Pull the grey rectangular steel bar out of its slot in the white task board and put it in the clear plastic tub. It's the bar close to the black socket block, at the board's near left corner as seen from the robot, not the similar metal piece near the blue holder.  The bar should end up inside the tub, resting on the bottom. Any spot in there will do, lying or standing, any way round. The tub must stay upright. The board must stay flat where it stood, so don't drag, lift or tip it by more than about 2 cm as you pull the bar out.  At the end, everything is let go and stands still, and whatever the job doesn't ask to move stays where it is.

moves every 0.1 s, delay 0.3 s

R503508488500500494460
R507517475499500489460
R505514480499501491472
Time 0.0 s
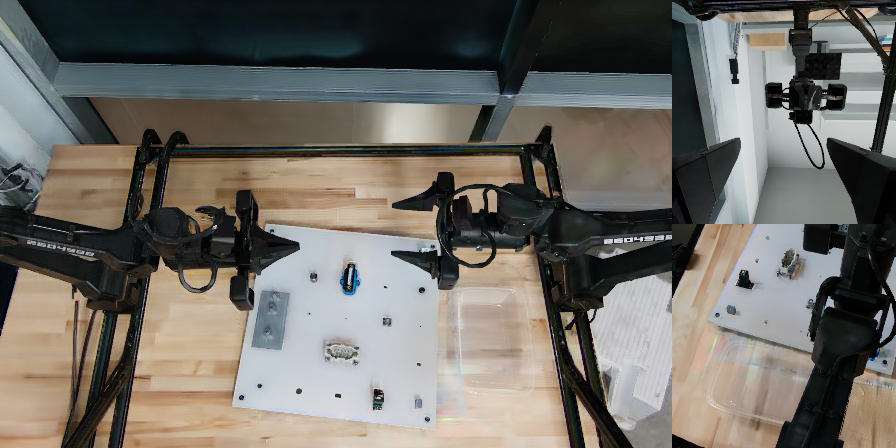C566 R521687333400509504496498400080

R505514481499501491492
R507518476499501489500
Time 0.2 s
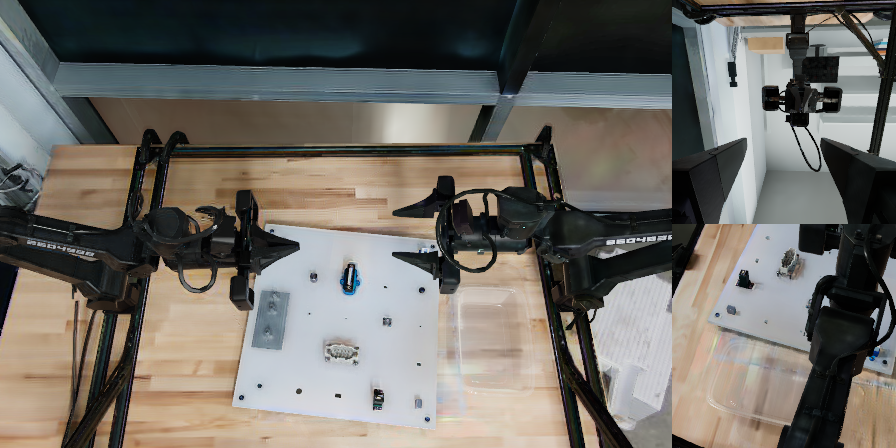C566 R522689329401513504496498400058

R508520473499501488500
R508522474499501487500
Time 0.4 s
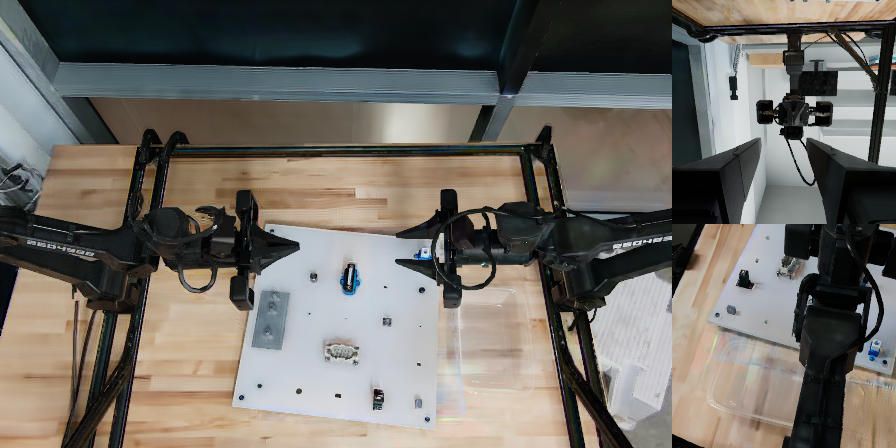C566 R523692326402519505495498400041

R507523473499500486500
R507523473499500487500
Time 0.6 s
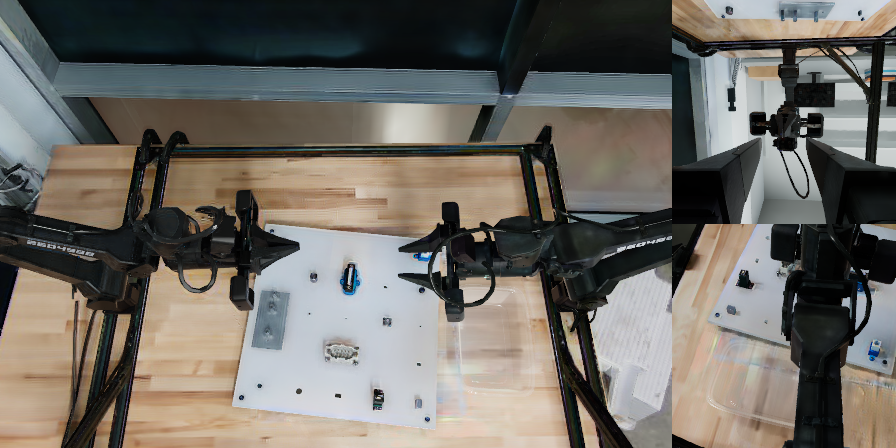C566 R524695321404526504495498400041

R507522474499501487500
R508524473499501486500
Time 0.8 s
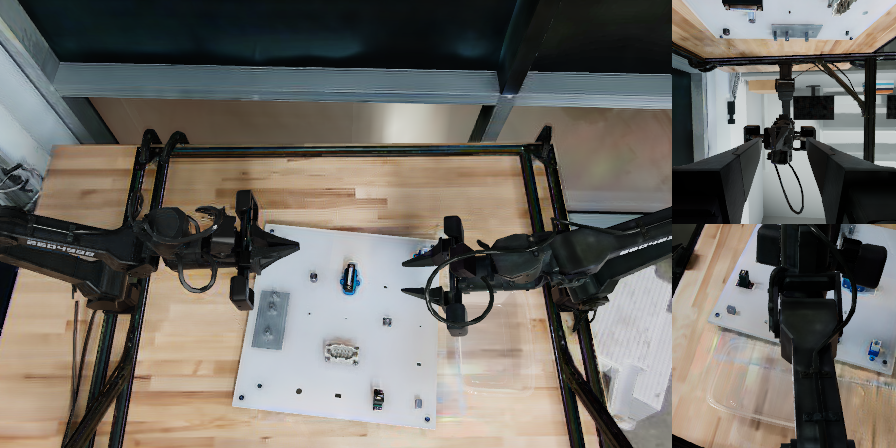C566 R526699316406534505494498400041

R508523474499501487500
R507524475499501487500
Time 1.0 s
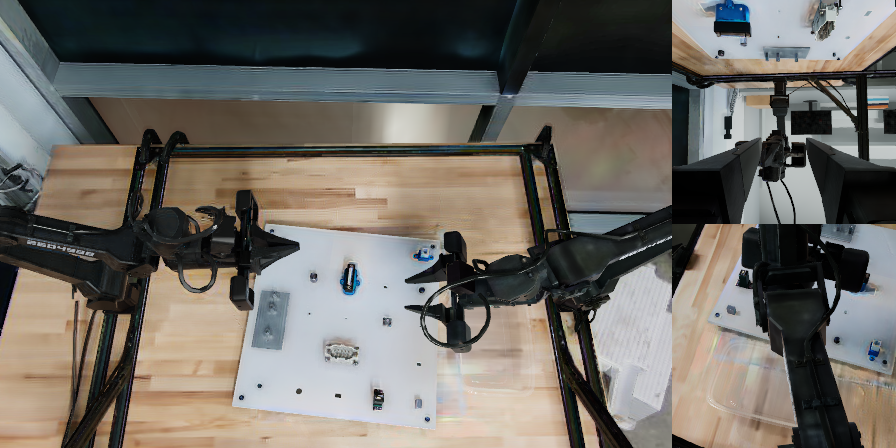C566 R527705309411545504494498400041

R507525474499501487500
R507524475499500487500
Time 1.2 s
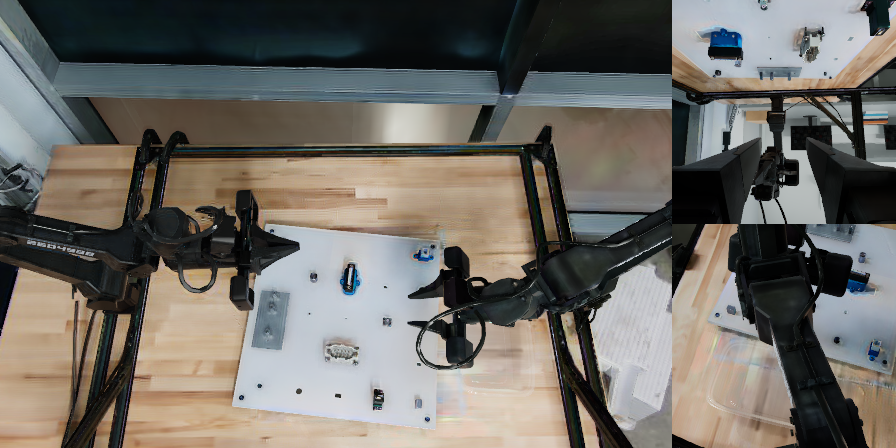C566 R529709305414551505493498400041

R507524475499500487500
R507525475499501487500
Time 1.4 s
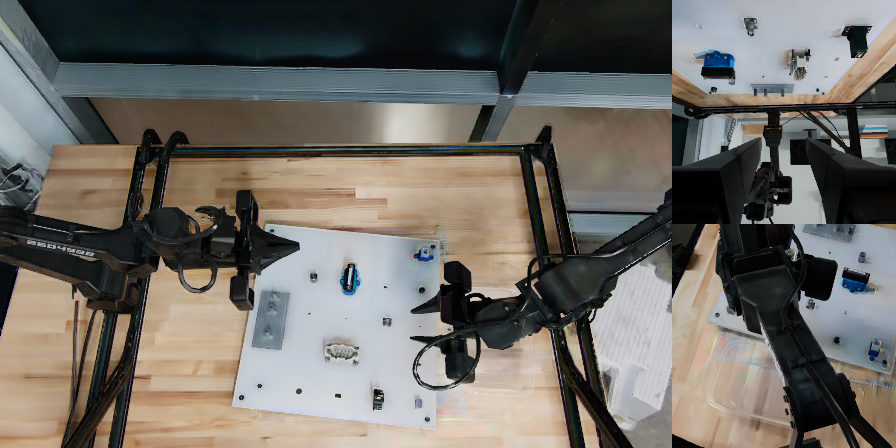C566 R531715299421561505492498400041

R508525475499501487500
R508526476498501487500
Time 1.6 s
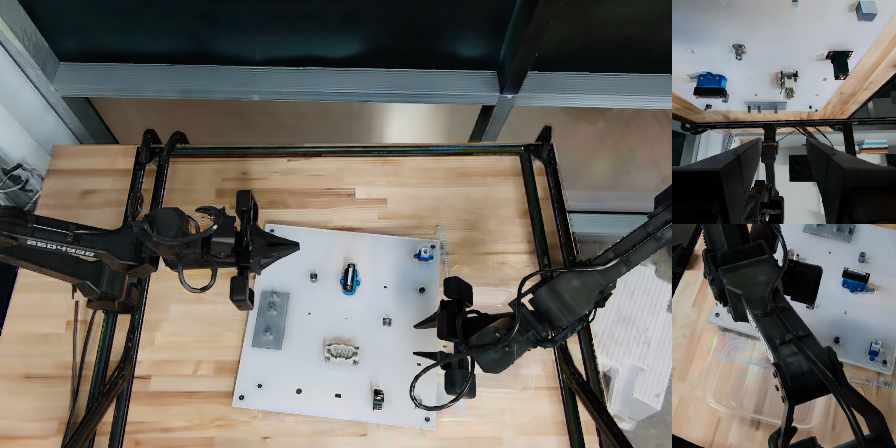C566 R532720293426568504492498400041

R507526476499501487500
R507525478499501488500
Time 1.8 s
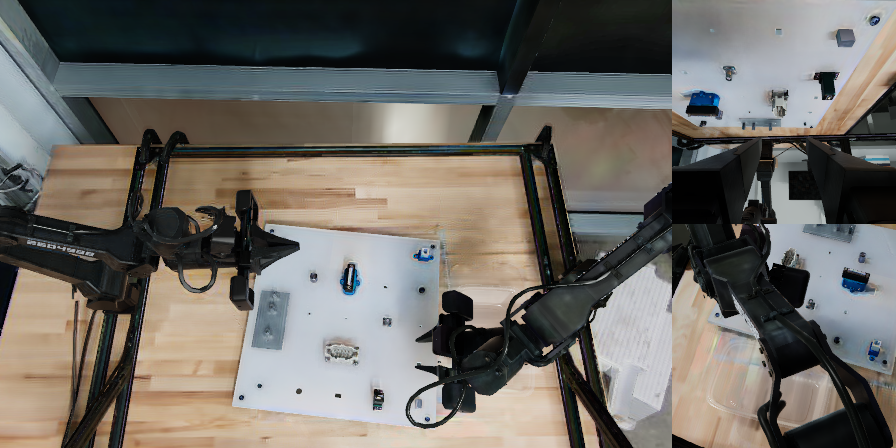C566 R533724290431573505491498400041

R504515486499500492500
R503513490499500493500
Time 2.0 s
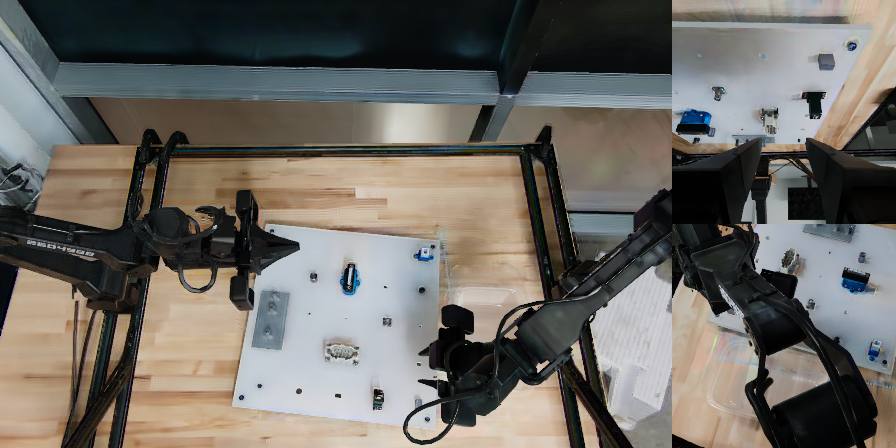C566 R535729285438578504491498400041

R503512489500500494500
R504513489500500494500
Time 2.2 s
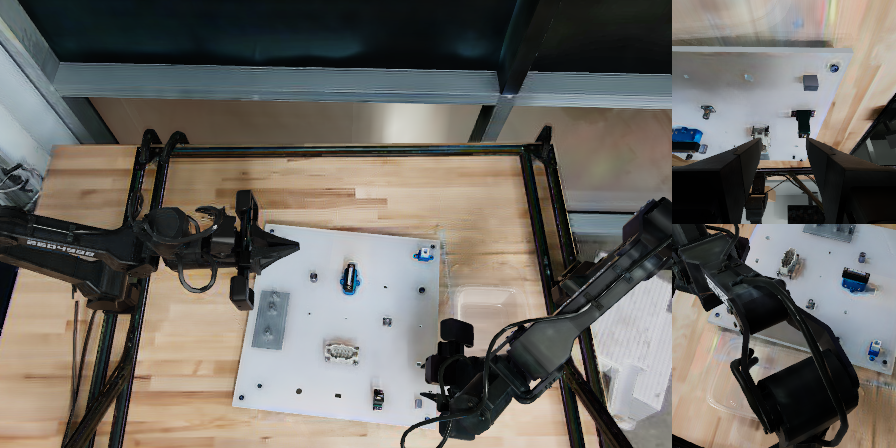C566 R537734279446584504490498401041

R503510491499500495500
R502508494499501496500
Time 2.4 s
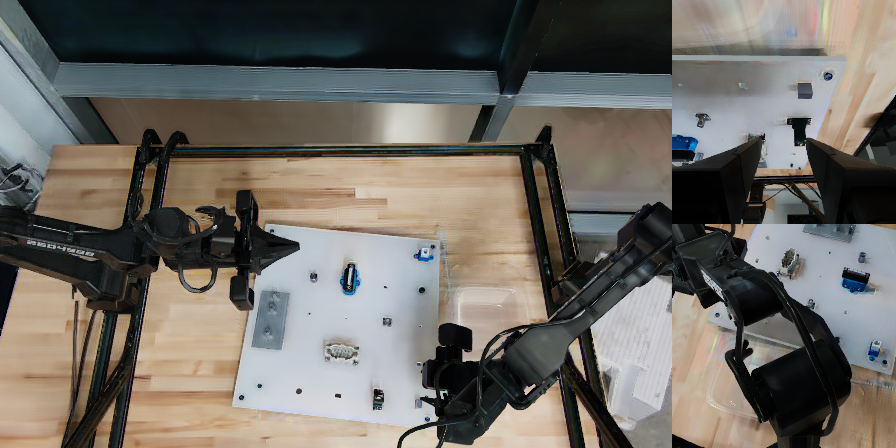C566 R537736278449586504490498401041

R502507495500501497500
R502506496501500497500
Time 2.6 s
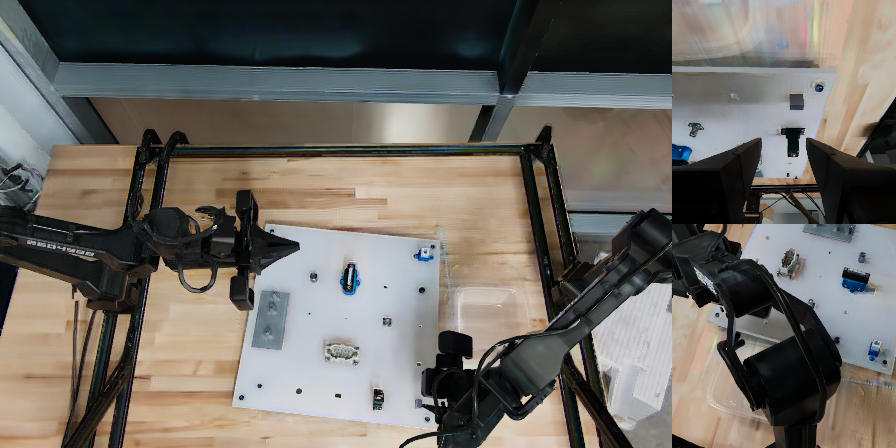C566 R538739275453588503490499401041

R501505496500500497500
R501505496
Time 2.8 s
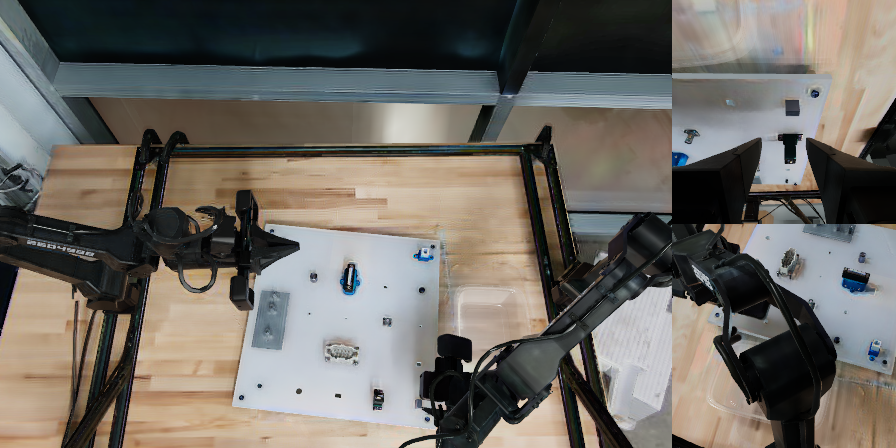C566 R538740274455589503490498401041

R501505496500500498500
R501504496
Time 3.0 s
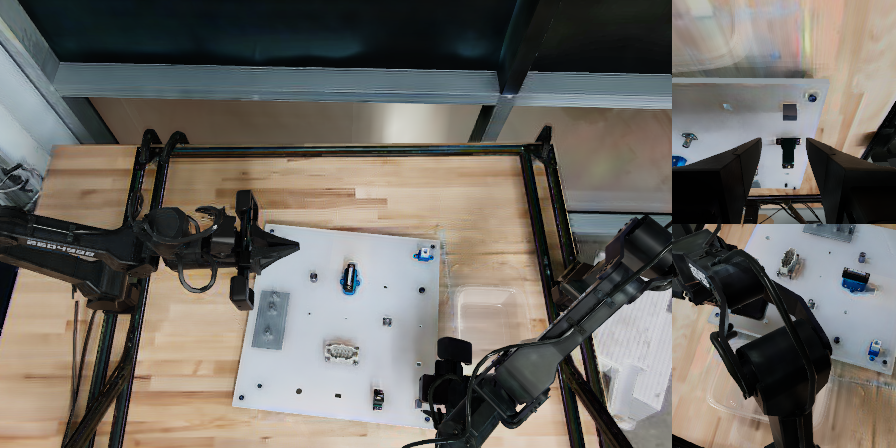C566 R539741274456590504489499401041

R501502498
R501502500
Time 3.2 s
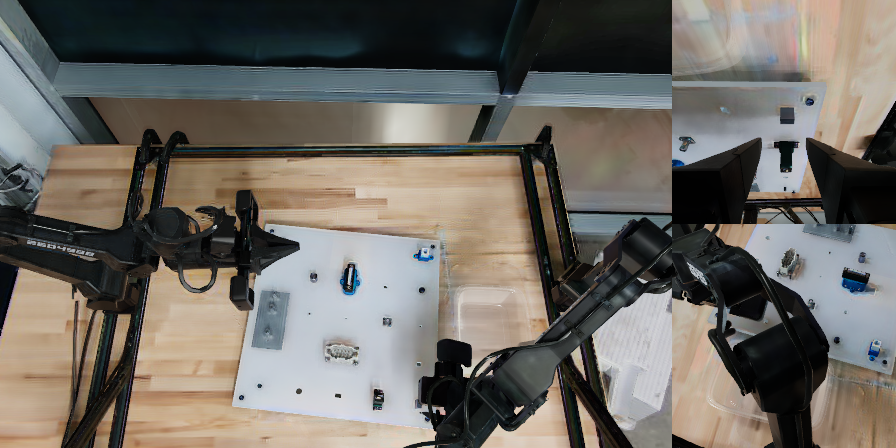C566 R539742273458591503489499401041

hold
hold
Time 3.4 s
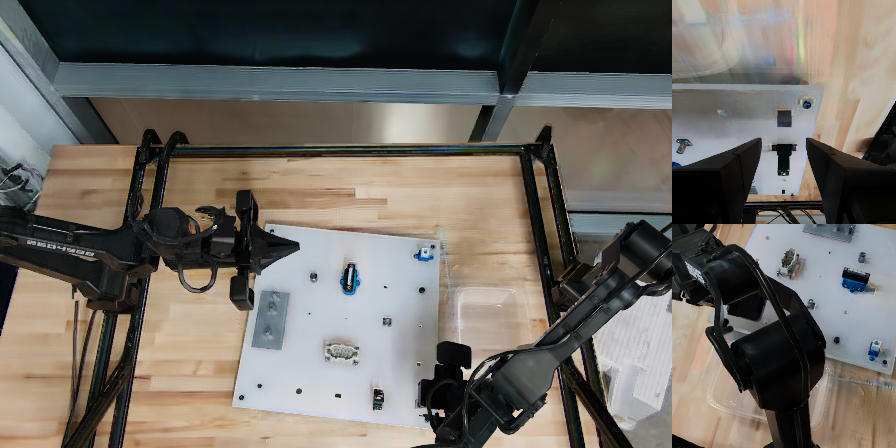C566 R539743272459591503489499401041

hold
R496512503500500498500
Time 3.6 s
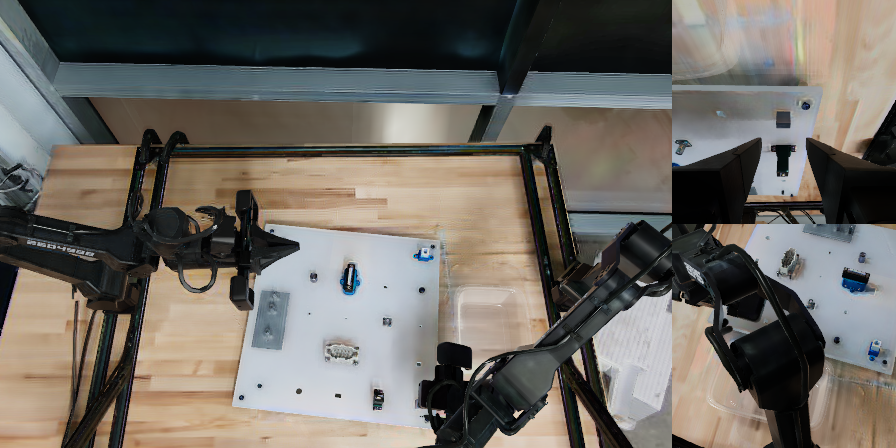C566 R539743272459591503489499401041

R492523504
R493525504
R495520502
R498512501500501500495
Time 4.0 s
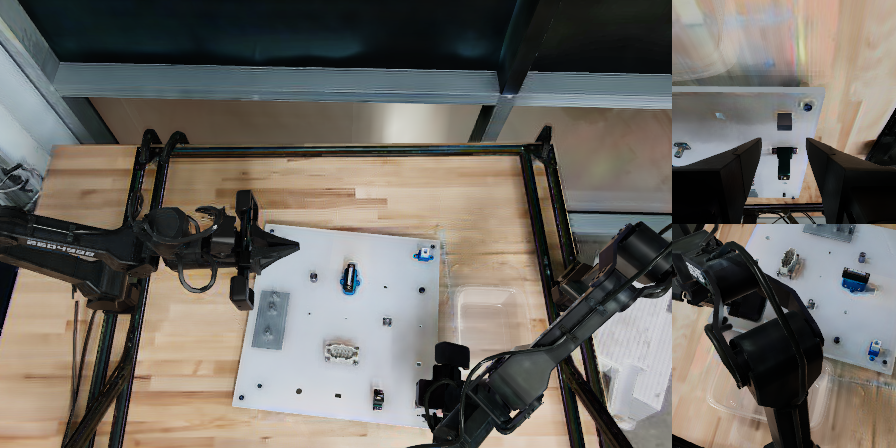C566 R539745272459591504489499401041

R499508500500501499495
R500503500500500500461
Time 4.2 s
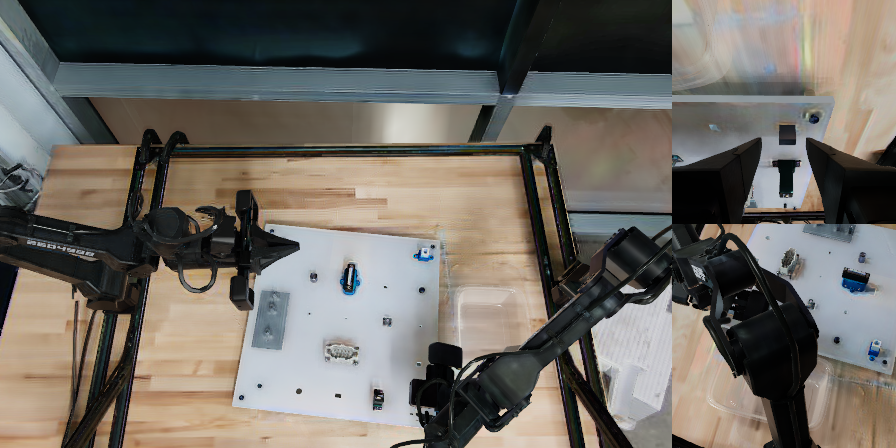C566 R537751273460592503489499401041

R500501500500500500464
R501501500500500500477
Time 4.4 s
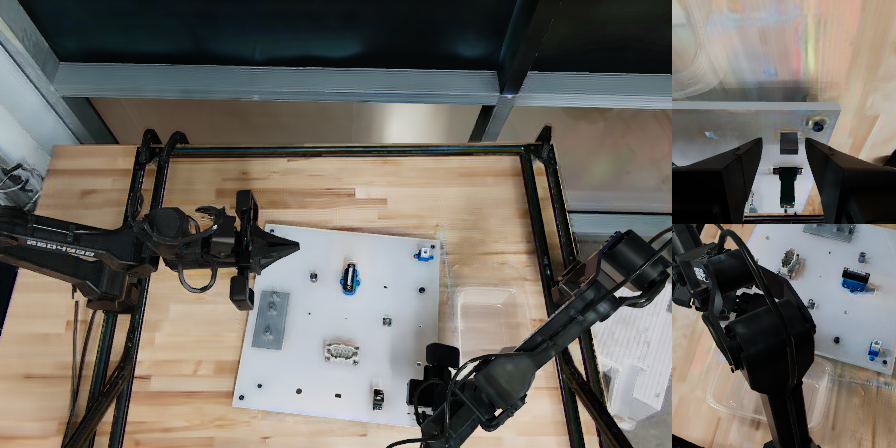C566 R536753273461592504489499401038

R500500501500500500485
R501501502500500499485
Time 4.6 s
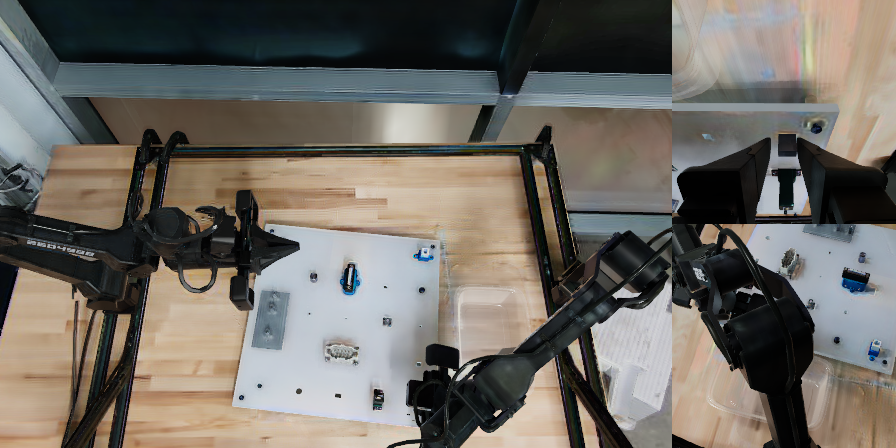C566 R536753273460592503489498401020

R500501502500500500485
R500495501
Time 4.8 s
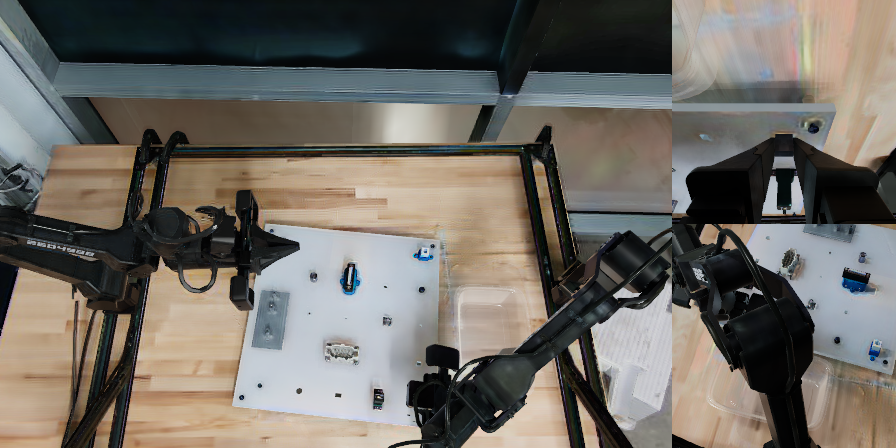C566 R536753273460592503489498401016

R501488501
R500476500
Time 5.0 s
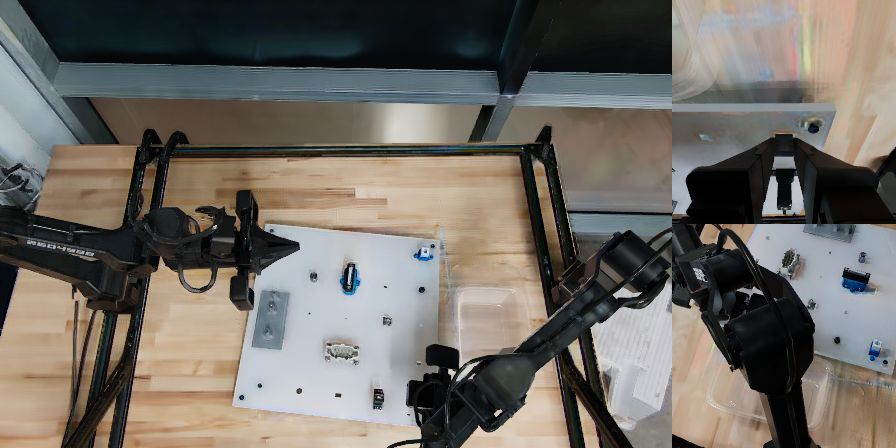C566 R536753273460592502489498401016

R499468500
R502462502
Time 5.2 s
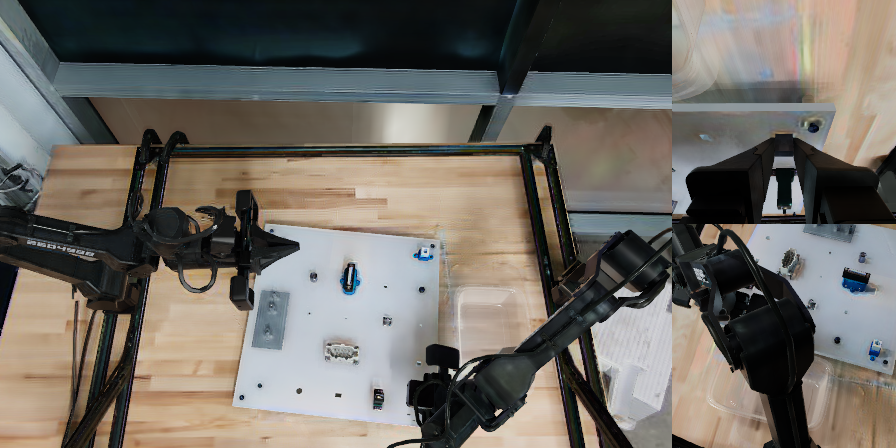C566 R536753273460592502489498401016

R506460504
R504474502
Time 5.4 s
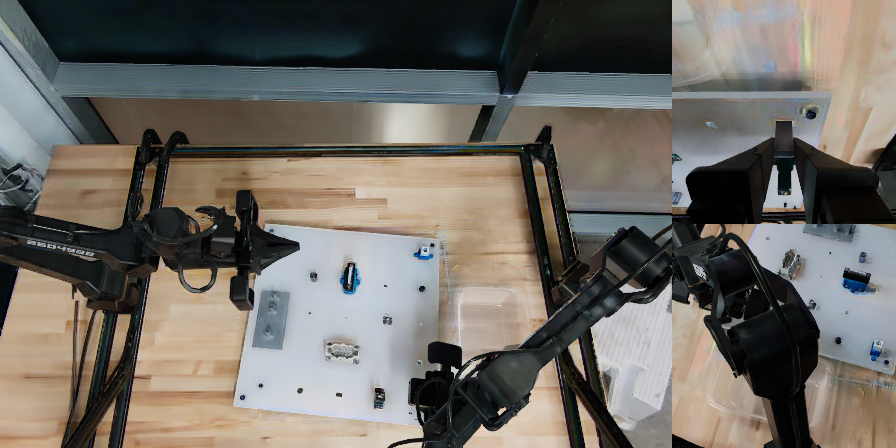C566 R537748273461592503489499401016

R500490500
hold
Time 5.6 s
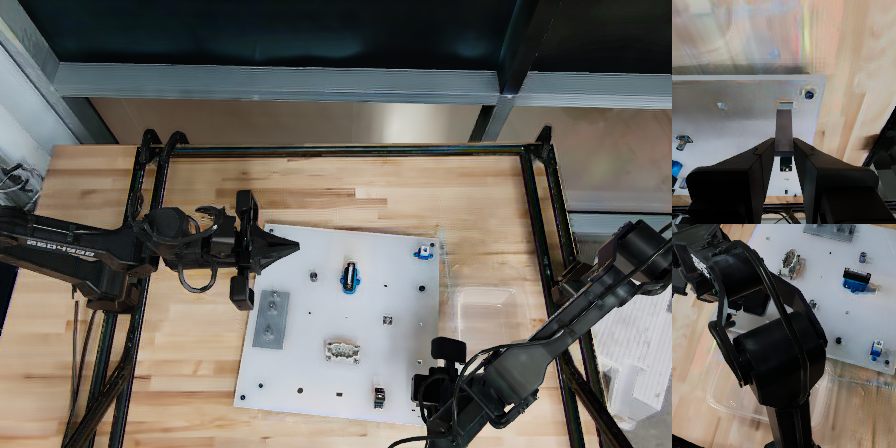C566 R537742274461592503489499401016

hold
hold
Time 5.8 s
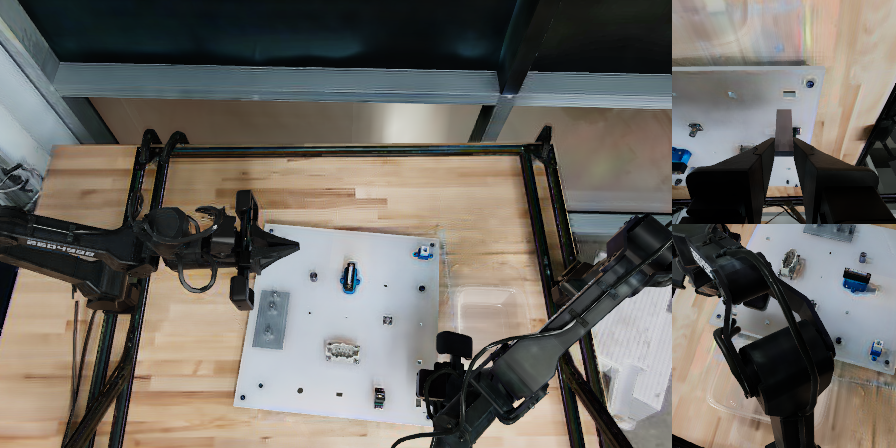C566 R538736275461592503489499401016

R499499499
hold
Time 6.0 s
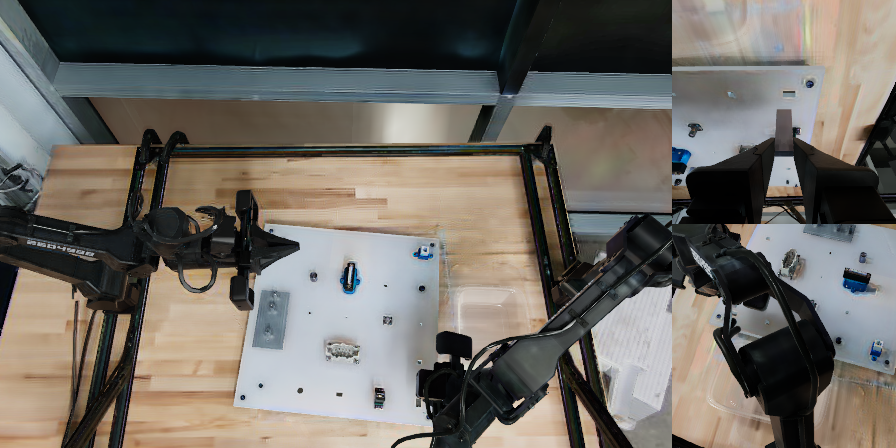C566 R538736275461592503489499401016

hold
R512497507
R524495513
R530495518
R531496519
R527496516
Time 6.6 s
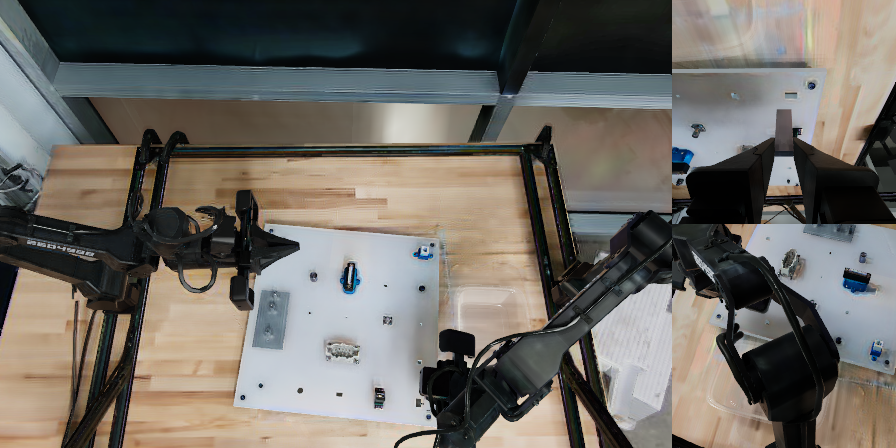C566 R539735275460592503489498401016

R527498516
R530499518
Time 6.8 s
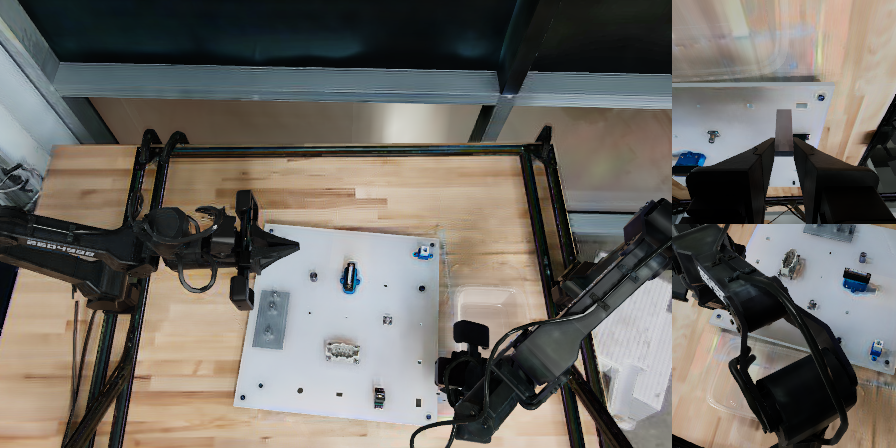C566 R547734280460592503489498401016

R528500517
R526505517
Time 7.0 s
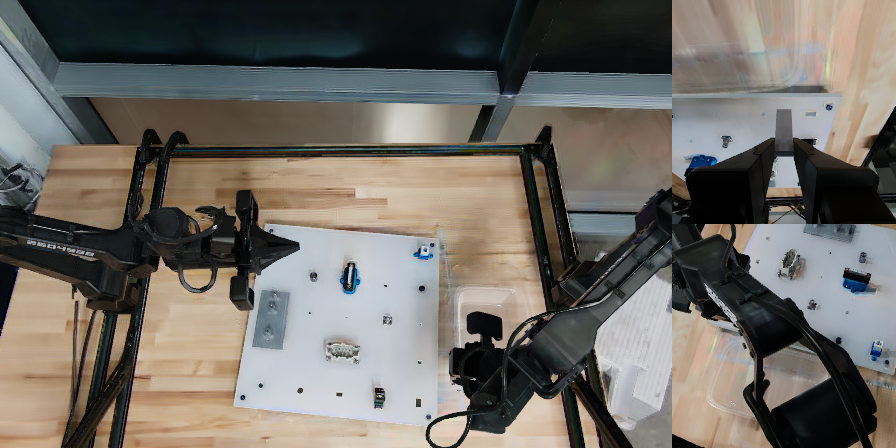C566 R551733282460592503489498401016

R527510517
R525511516
